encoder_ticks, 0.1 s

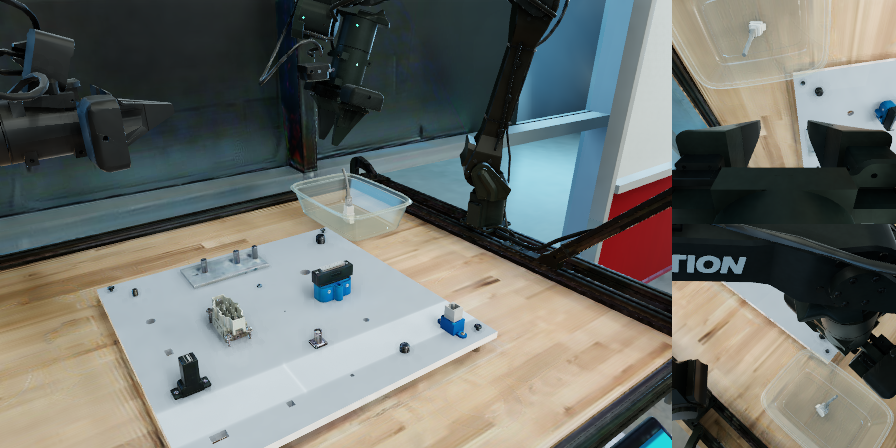R joints -44 78 70 -68 -11 -34, 220 -168 187, 31 -3 -95, 15 99 2, 49. Camera 696 548 396, -52 -76 -40, -83 56 0
1547,2939,2849,1277,1921,1665,49

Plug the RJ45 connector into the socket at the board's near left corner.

1516,3010,2891,1217,1988,1627,42
